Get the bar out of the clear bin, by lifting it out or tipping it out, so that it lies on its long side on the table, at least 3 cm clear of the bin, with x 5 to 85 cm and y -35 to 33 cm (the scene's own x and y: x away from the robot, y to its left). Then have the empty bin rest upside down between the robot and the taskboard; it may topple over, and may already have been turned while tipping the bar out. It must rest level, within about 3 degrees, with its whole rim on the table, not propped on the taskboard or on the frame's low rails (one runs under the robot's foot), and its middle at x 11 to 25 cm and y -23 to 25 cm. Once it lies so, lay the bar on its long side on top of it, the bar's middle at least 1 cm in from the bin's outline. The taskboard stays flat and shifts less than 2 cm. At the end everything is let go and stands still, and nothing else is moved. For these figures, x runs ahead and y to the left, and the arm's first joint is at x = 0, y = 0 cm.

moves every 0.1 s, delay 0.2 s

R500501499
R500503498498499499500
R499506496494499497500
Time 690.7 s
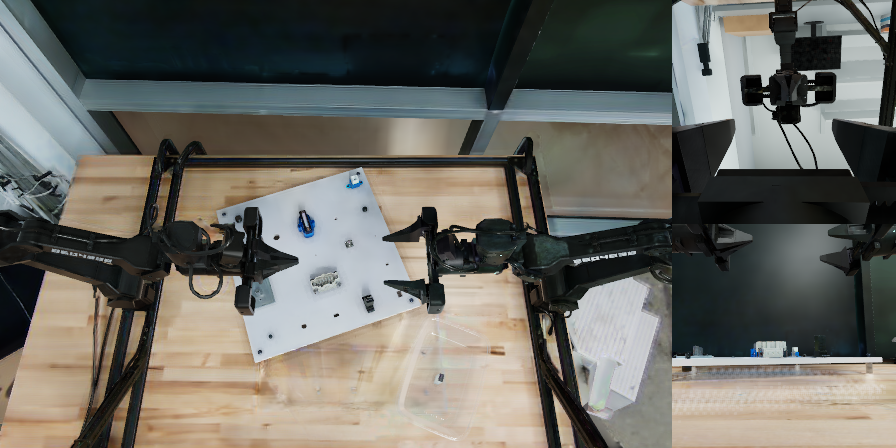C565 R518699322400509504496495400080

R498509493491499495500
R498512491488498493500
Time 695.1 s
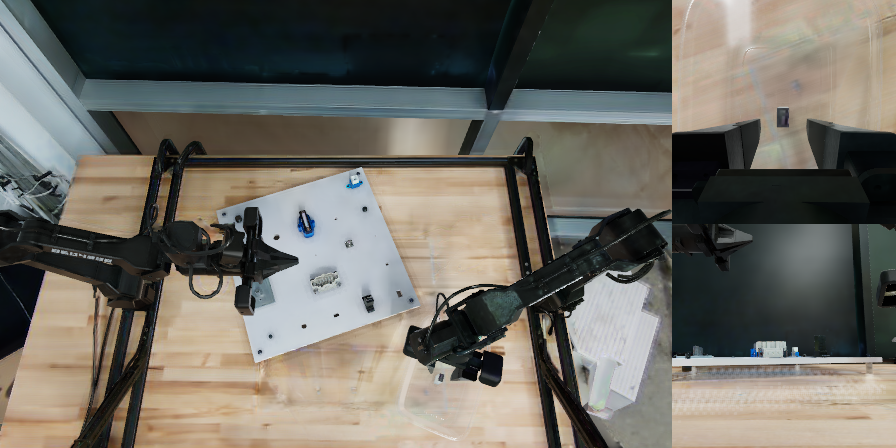C565 R548753279492594467406503534033

R500502499500500500471
R500500500500500500484
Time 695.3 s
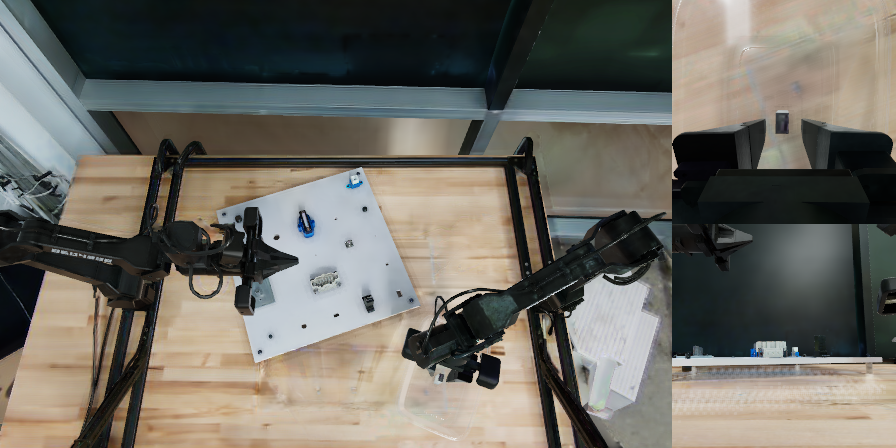C565 R548755278491594467406503534016

R500500500500500500491
R500500500500500500491
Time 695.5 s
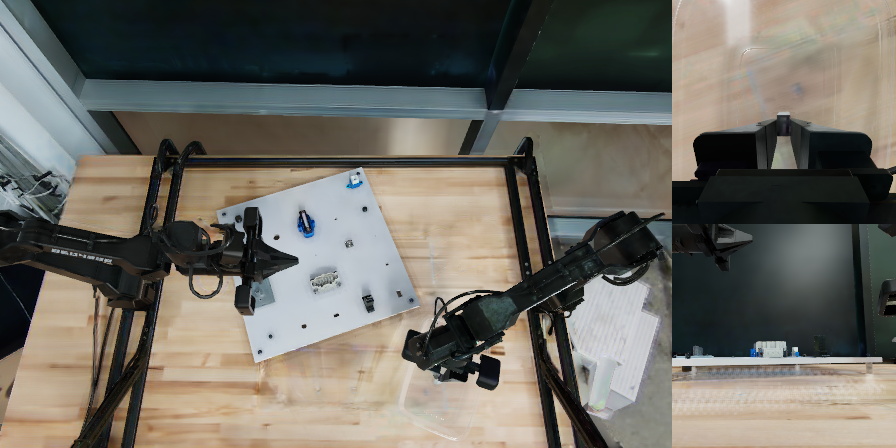C565 R548755278491594467406503534010

R500500500500500500491
R500487500
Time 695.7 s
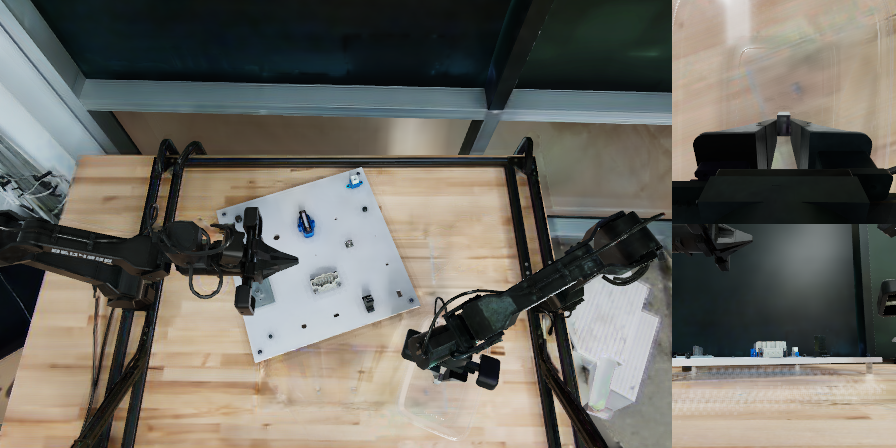C565 R548755278491594467406503534010

R501475500
R500459500
R501452501
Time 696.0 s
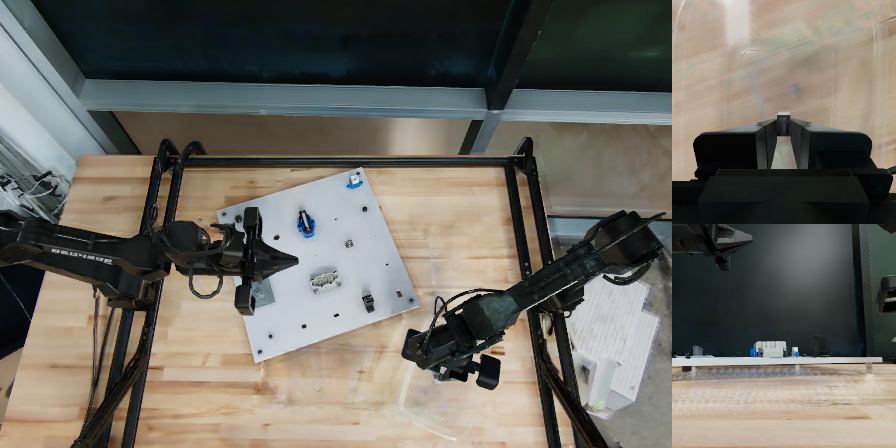C565 R548751278492594467406503534010

R500448500
R500449500
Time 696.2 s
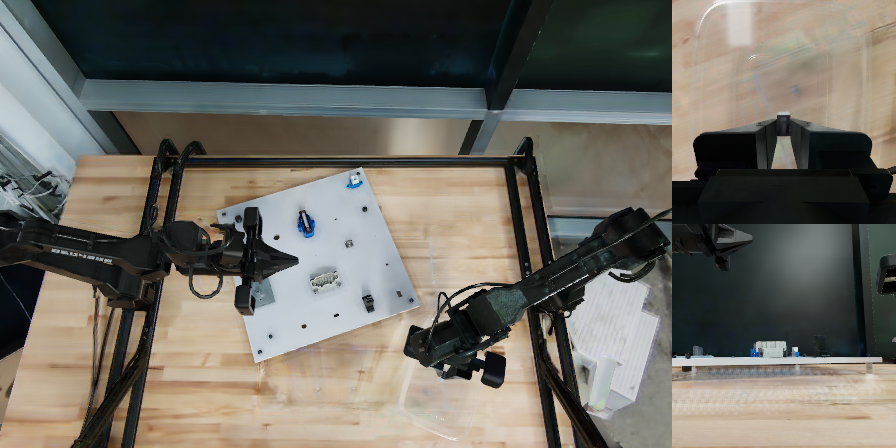C565 R548741278492594467406503534010

R500469500
R500489500
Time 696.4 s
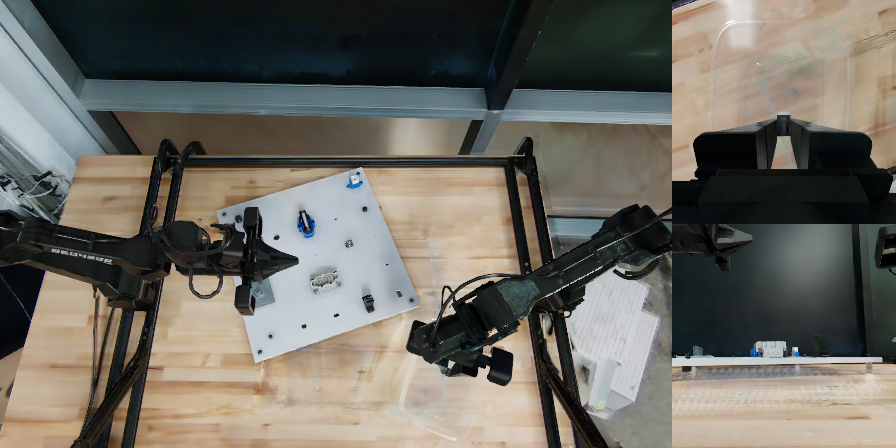C565 R548731278492594467406503534010

hold
hold
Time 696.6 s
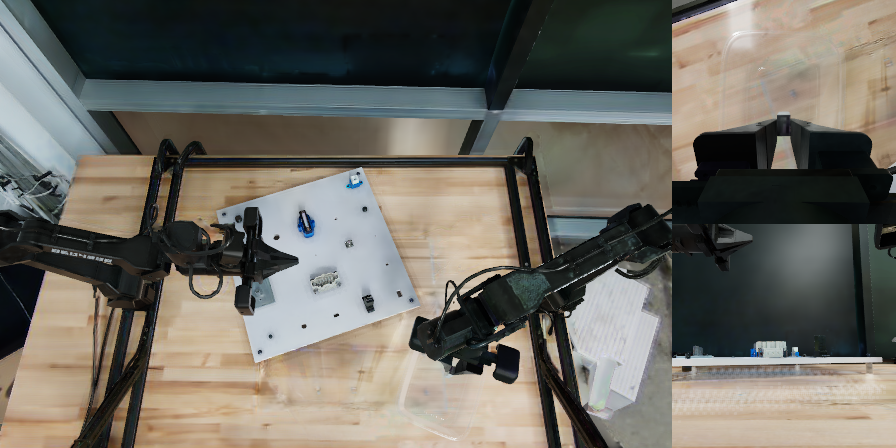C565 R548728278491594467406503534010

R496500504501501500491
R485502515504504500491
R471506532509508500491
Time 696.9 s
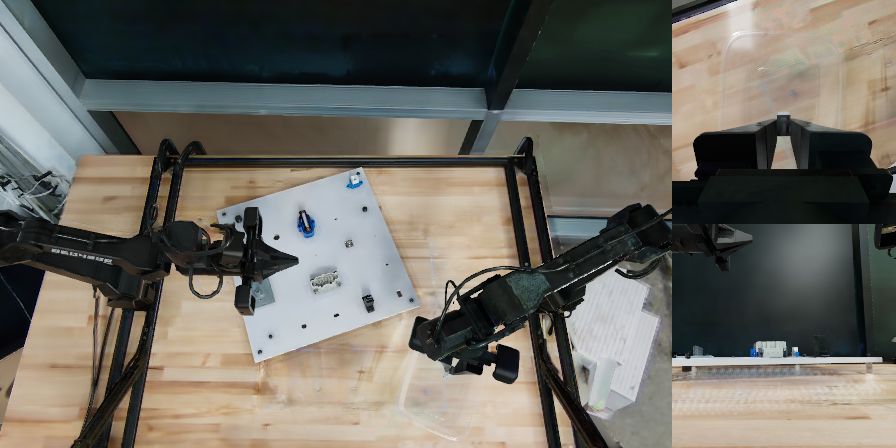C565 R548728278492594467406503534010

R460508550515511500491
R455510569519514498491
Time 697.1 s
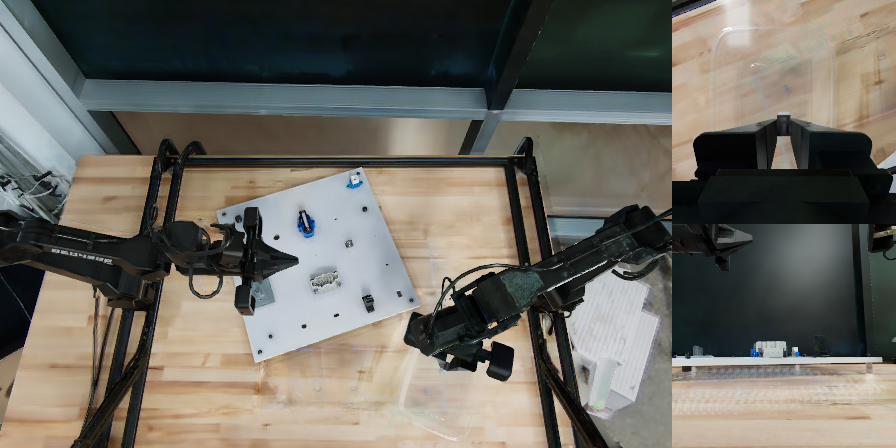C565 R543729284490596473408502539010

R456512587521515495491
R463514602522516492491
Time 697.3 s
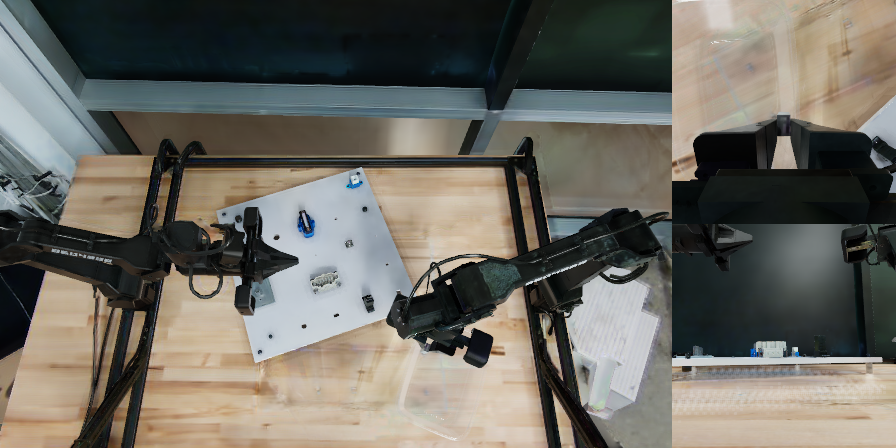C565 R533732297489598486412497547010

R475515613522516489491
R490516620522516486491
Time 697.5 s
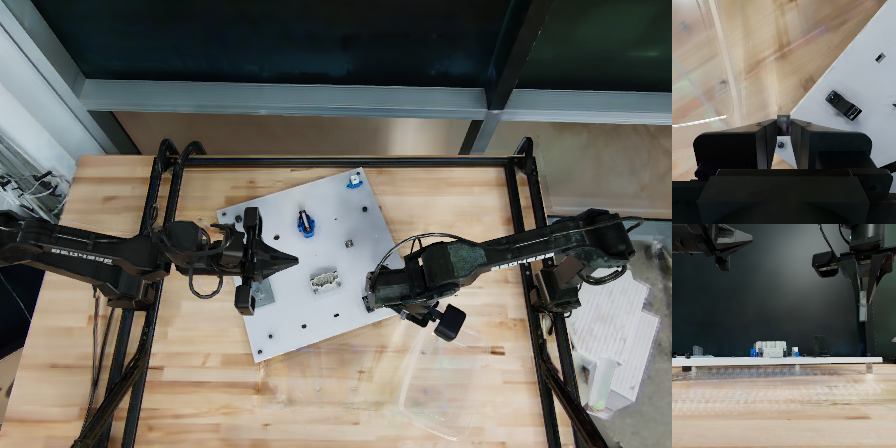C565 R525735317494600502417494556010

R505516621520515483491
R520516616516514481491
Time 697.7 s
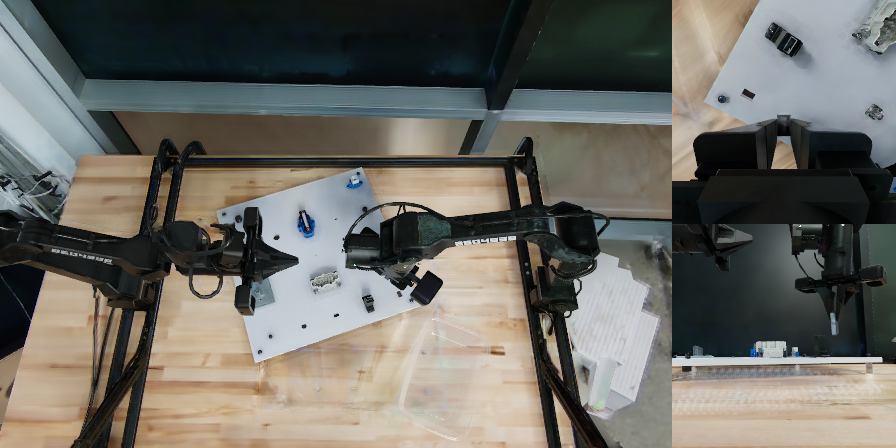C565 R522739341504598517424492564010

R530514605513513481491
R537513590510511482491
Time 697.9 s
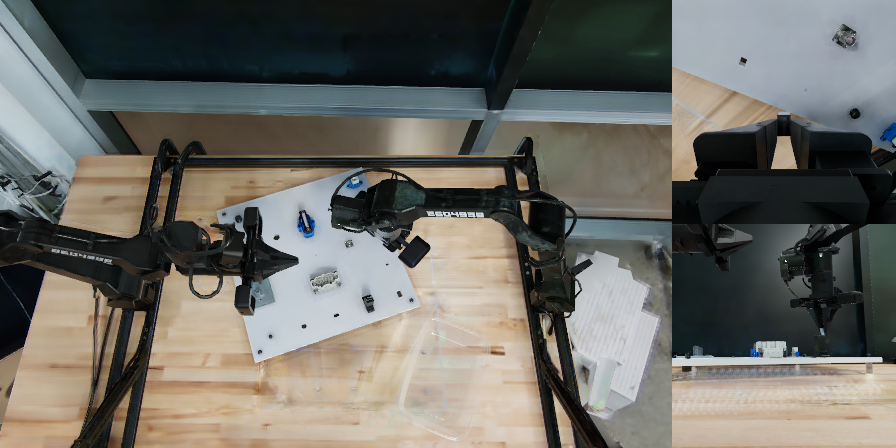C565 R525742364518594528429493570010

R537511572507508484491
R532509552503506487491
